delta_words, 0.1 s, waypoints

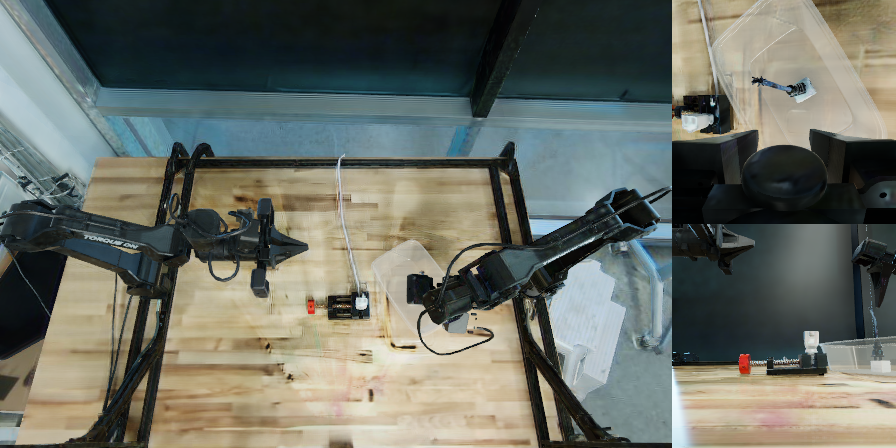R 218 924 277, -30 93 21, 95 31 1, 46. Camera 1049, 1 90 44, 100 -1 0

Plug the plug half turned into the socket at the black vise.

R right 1 down 7 away 3 tipaway 5 ccw 3 tipright 4 open 1
